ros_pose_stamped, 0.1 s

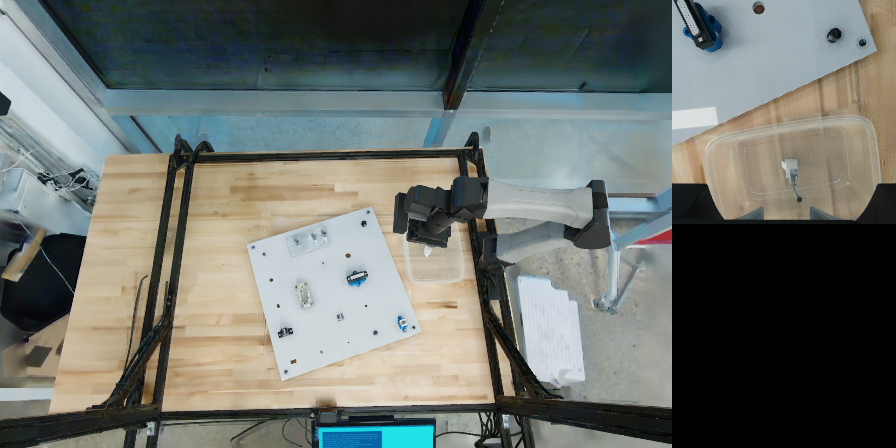R 183 -39 143, 22 -3 -98, -13 -99 0, 39. Camera 435 300 1096, 0 -37 -93, -100 2 0
pose: {position: {x: 0.1826, y: -0.0386, z: 0.1429}, orientation: {x: 0.992, y: -0.064, z: 0.111, w: 0.009}}
gripper: {position: 0.0391}

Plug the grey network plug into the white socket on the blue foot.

pose: {position: {x: 0.1733, y: -0.0437, z: 0.1290}, orientation: {x: 0.990, y: -0.086, z: 0.115, w: 0.011}}
gripper: {position: 0.0400}
